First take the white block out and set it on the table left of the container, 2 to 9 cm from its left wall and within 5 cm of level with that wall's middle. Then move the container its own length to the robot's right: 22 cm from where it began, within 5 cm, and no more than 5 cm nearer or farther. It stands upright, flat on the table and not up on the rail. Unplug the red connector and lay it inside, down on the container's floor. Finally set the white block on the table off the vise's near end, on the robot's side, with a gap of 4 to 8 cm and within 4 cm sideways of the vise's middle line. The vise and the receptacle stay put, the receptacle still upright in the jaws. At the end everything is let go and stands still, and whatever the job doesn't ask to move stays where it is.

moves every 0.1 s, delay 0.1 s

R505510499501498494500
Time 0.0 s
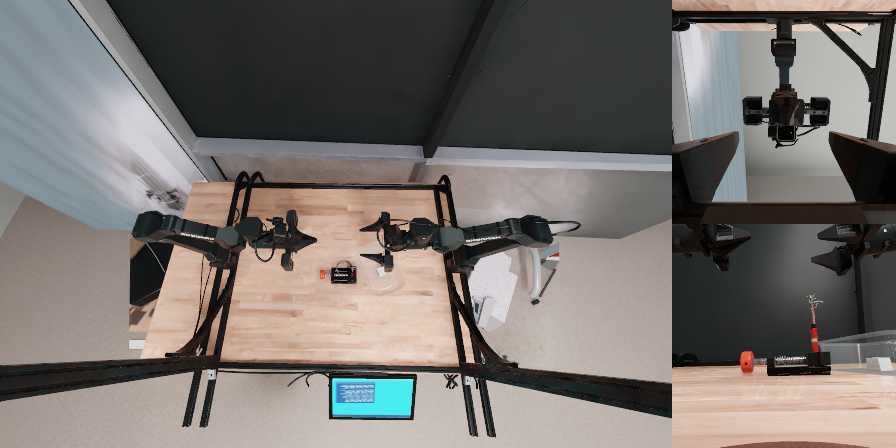C565 R516702329401514502498500400080

R511521499502496487500
R514527498503495483494
R514527498503495483494
R514526498503494484492
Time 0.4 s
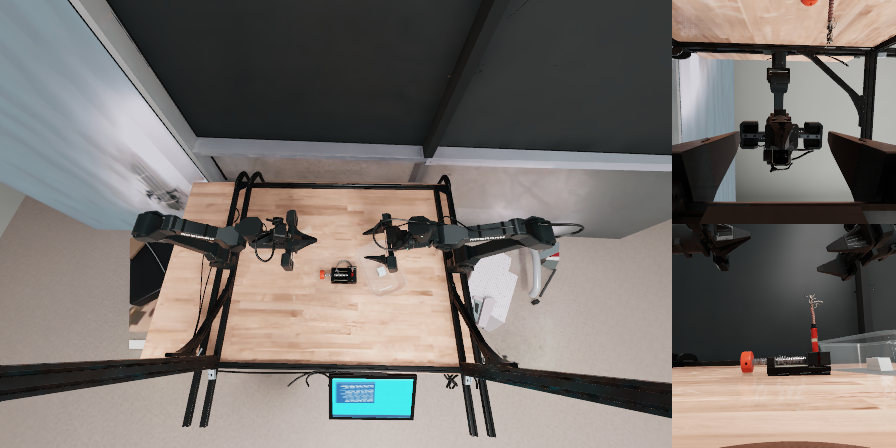C565 R522711328406533497504503400075

R514526498503494484495
R514526498503495484494
R515527498503495483500
R515527498503495483495
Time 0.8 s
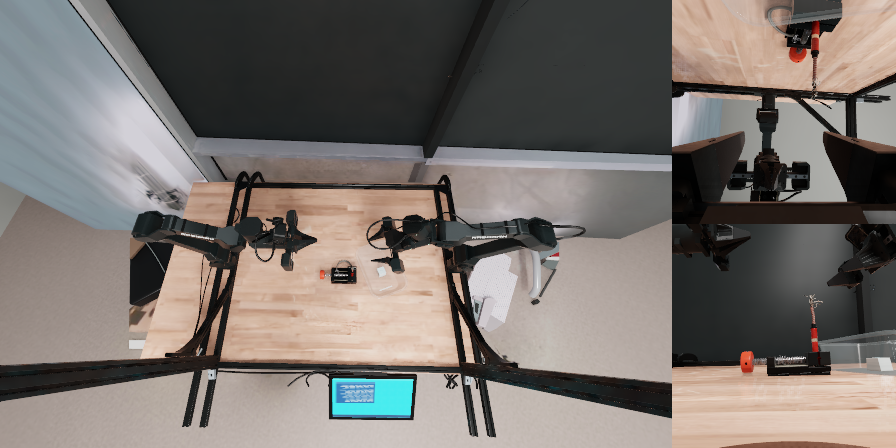C565 R528721328416554492512504401068

R515527498503494483500
R514527498503494483494
R515527499503495483500
R509516499502497490500
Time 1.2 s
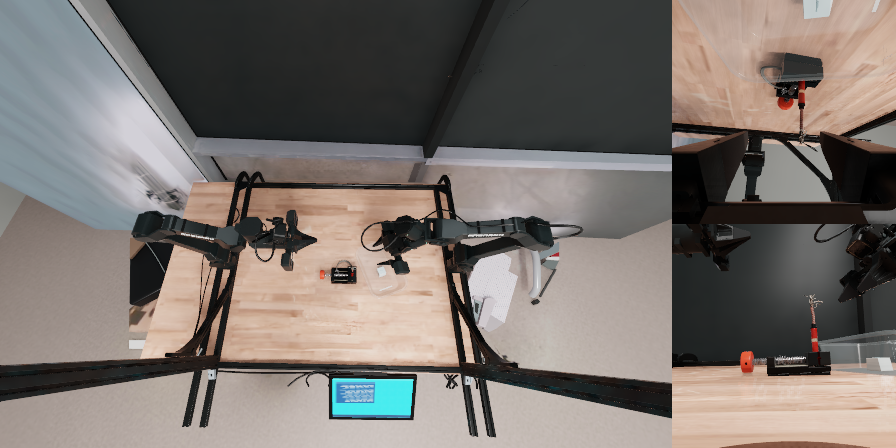C565 R534731327432572488521504402062

R508514499501497492500
R508516499501497491500
R509516499502497490500
R506510499501498493500
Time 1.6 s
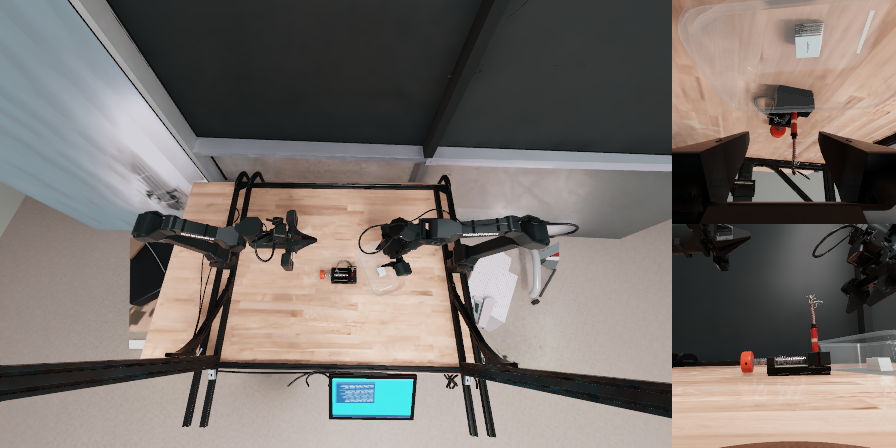C565 R538736326442580486525502403061

R504507500501498495493
R505508500501498495493
R505508500501498495500
R504507500501499496500
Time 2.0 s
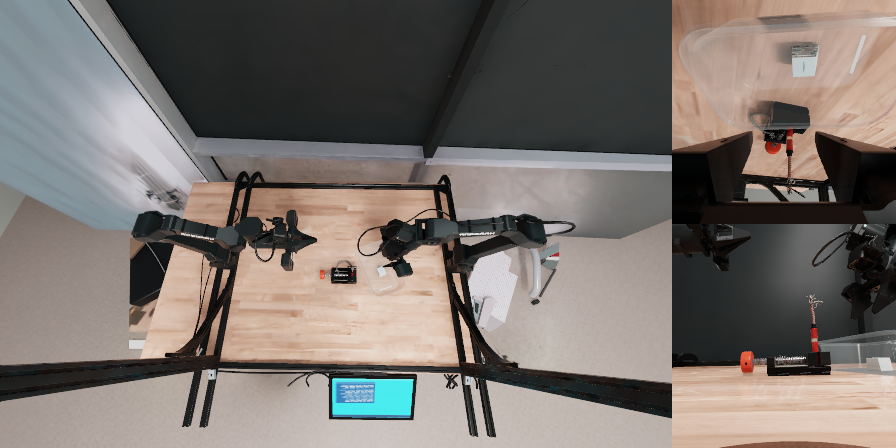C565 R540739326448584486528502404055

R503506500501499496500
R503506499500499496500
R503506499500499496500
R503506500501499497500
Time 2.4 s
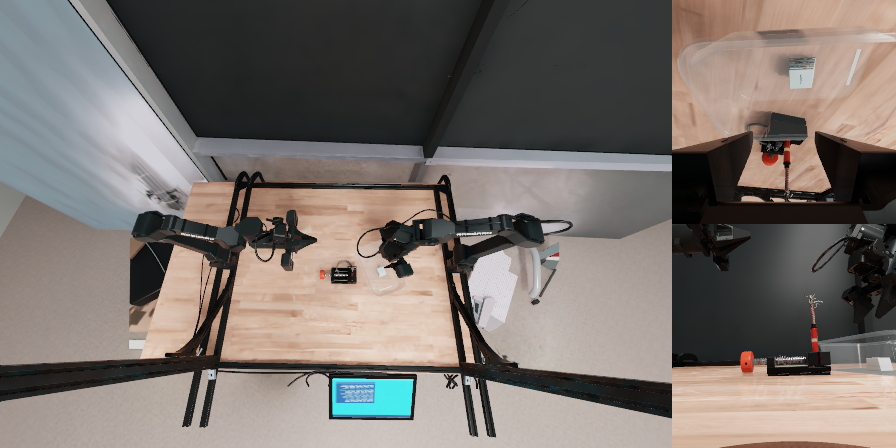C565 R541741326452587486529501404055

R502503500
hold
hold
hold
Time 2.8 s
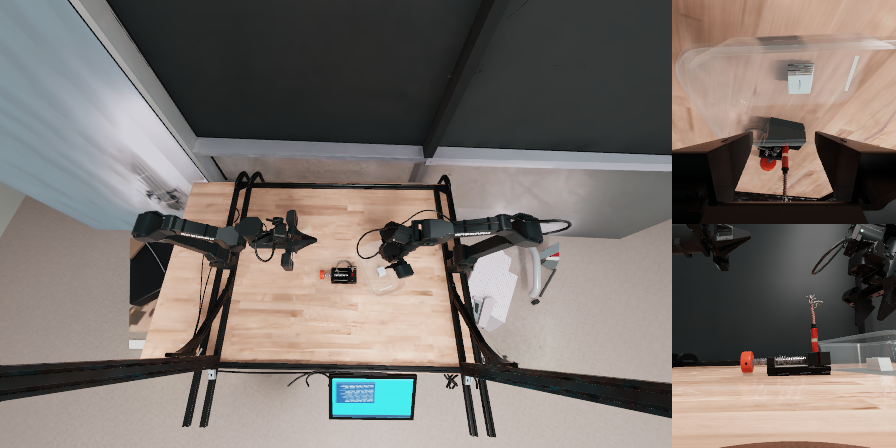C565 R541742326453587486530501405055

hold
R501509496501500494500
R501518492503500489500
R501523489504500486500
R500523490504501486500
R500523492503500489500
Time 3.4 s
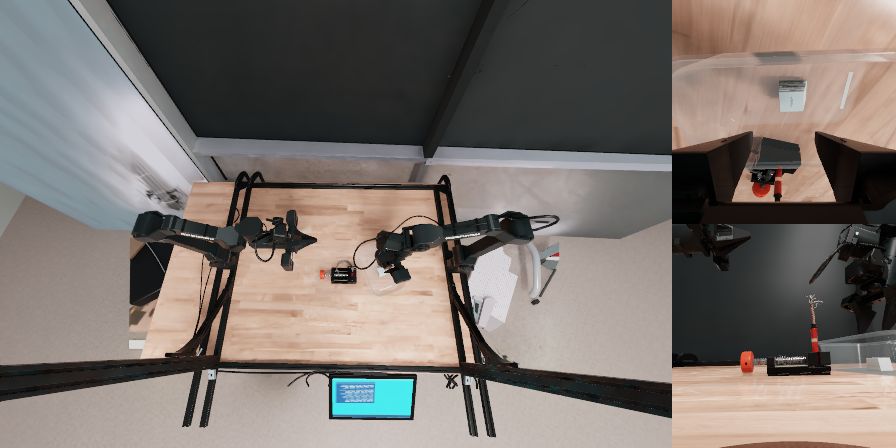C565 R542750323469595491530500405055

R500524494503500493500
R500523498501500497500
R500522499
R500518500500501500493
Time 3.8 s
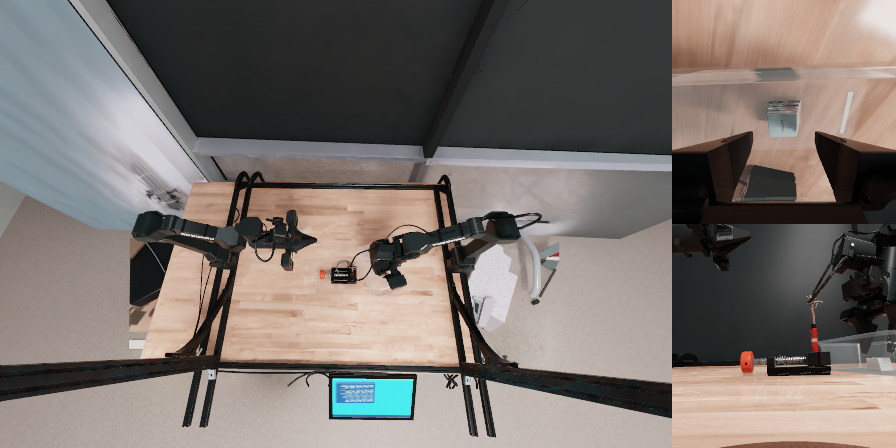C565 R542759322475597493530501405055

R500515499500500500493
R500508500500500500460
R500503500500500500460
R500500500500500500464
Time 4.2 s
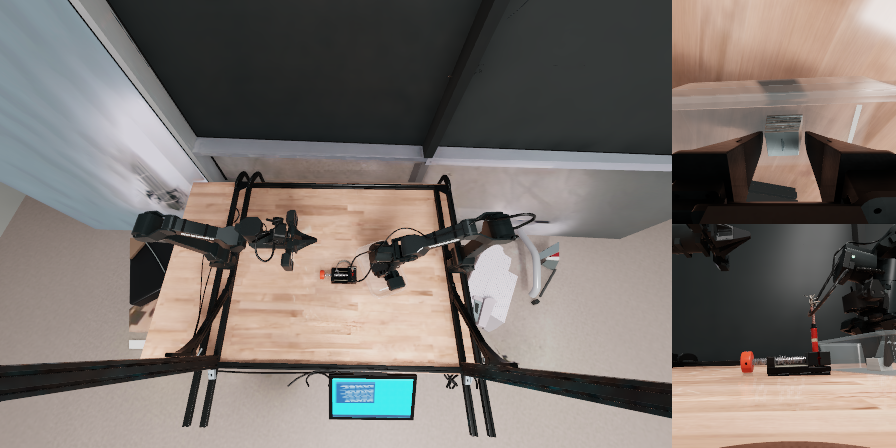C565 R542762321475597493530500405029

R500500500500500500472
R500500499500500500472
R500500500500500500472
R501489497
R502478493
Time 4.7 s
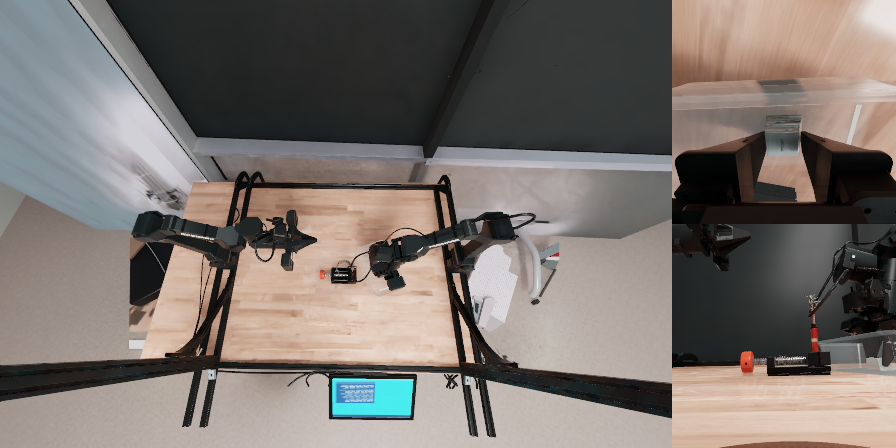C565 R542761321475596493530501405029

R504468481
R507465472
R508466469
R508468471499500499490
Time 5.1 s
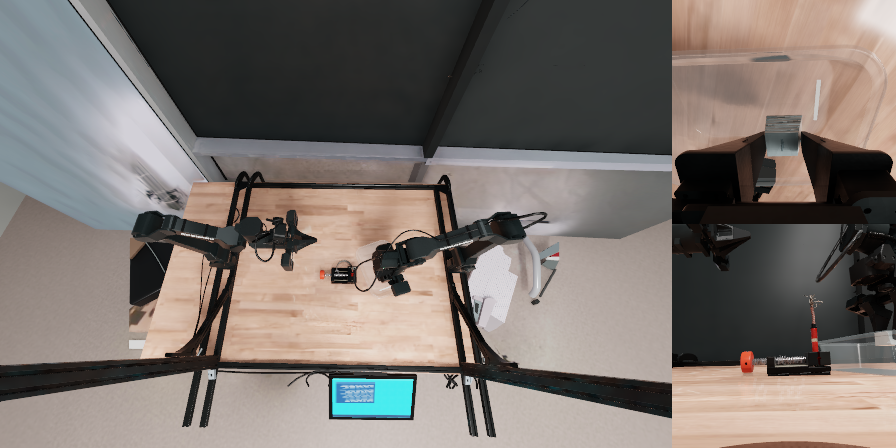C565 R544748312475597493530501405029

R505482483
R502493495
R500500501
hold
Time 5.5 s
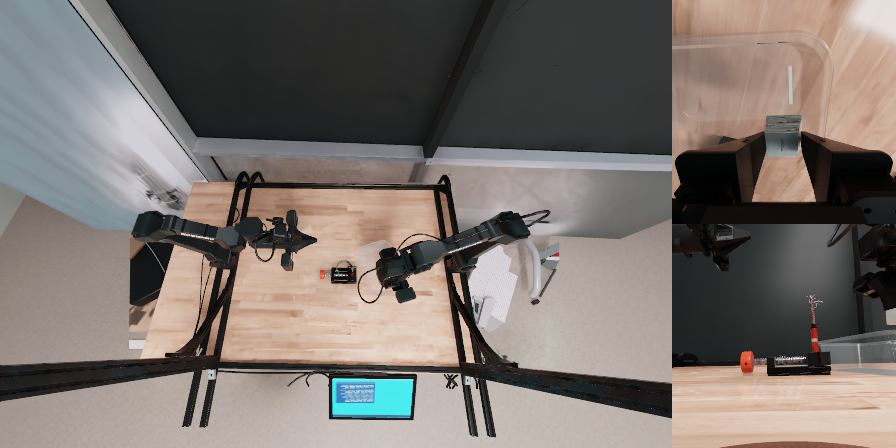C565 R545743308476597493530500405029

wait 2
R503501489500506500490
R505501478500512500490
R507501472499515500490
R506501472499515500490
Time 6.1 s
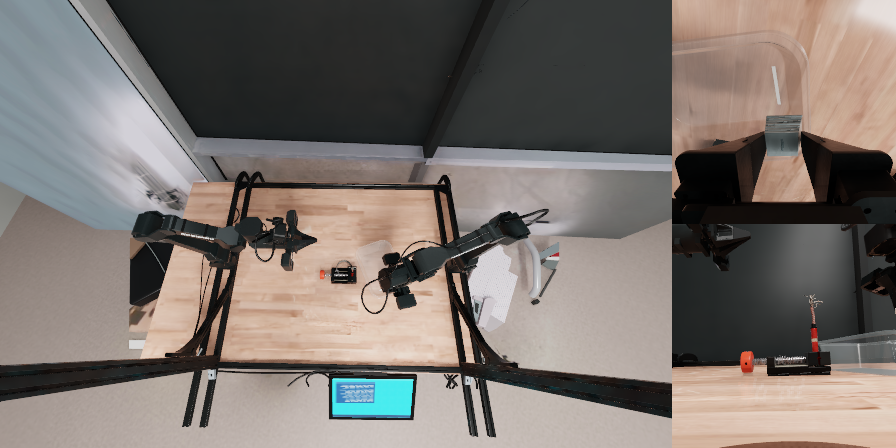C565 R546744301475597496517501402029

R506501471499515499490
R506501471499515499490
R507505472499515500490
R506509473499514500490
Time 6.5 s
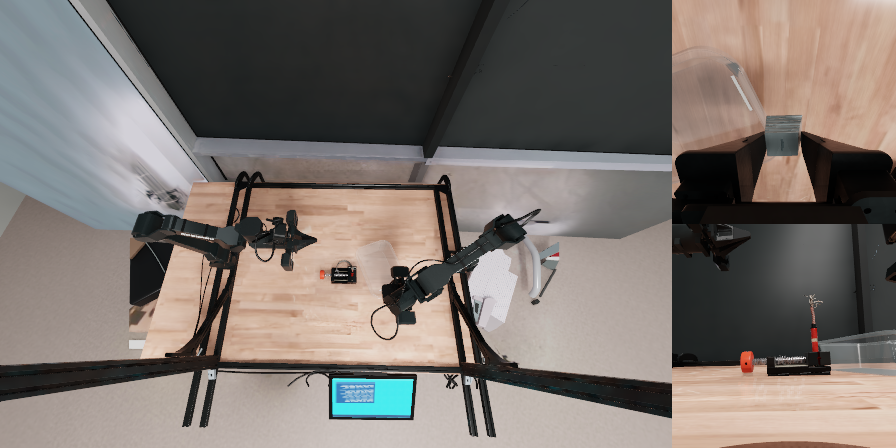C565 R549745289475597501498501400029

R505516477499512500490
R503520481499510500490
R502524487499506499490
R501522493500504499490
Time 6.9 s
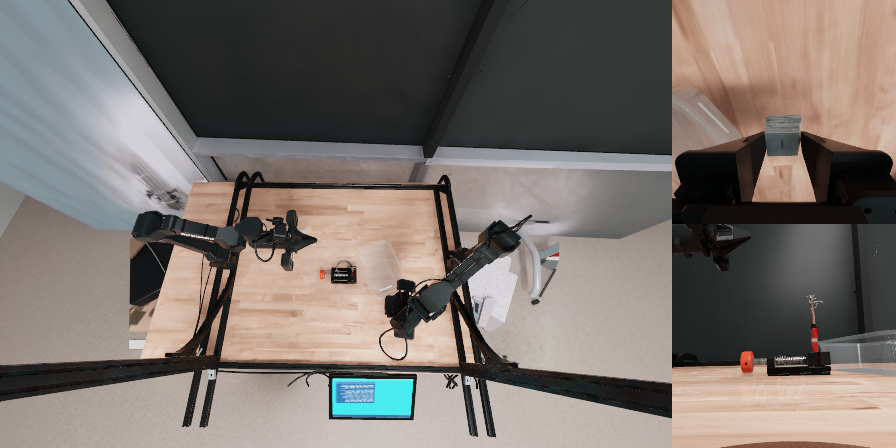C565 R550752281475597504484500401029

R500519497
R501510498
R501508499
R500509500
